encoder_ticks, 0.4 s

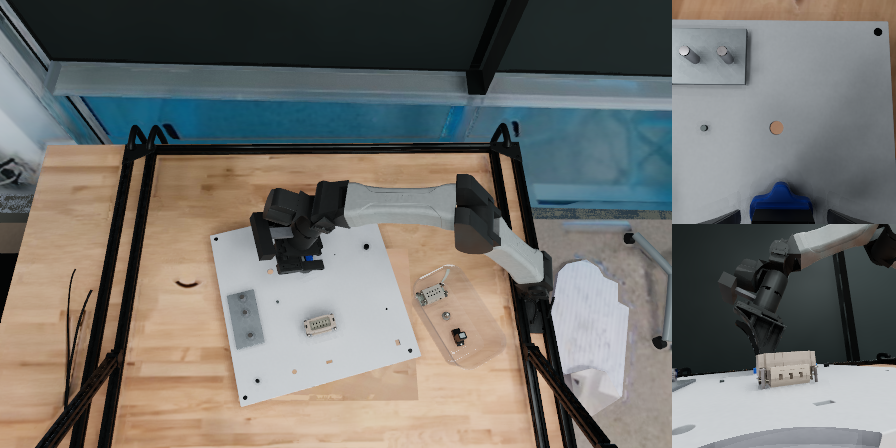R joints -9 133 119 -53 -10 -22, 506 -64 61, 40 11 -91, 27 -96 0, 74. Camera 452 307 1060, -2 -41 -91, -100 1 2
1949,3563,3400,1447,1933,1796,74

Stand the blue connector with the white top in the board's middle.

1947,3559,3393,1456,1932,1801,74
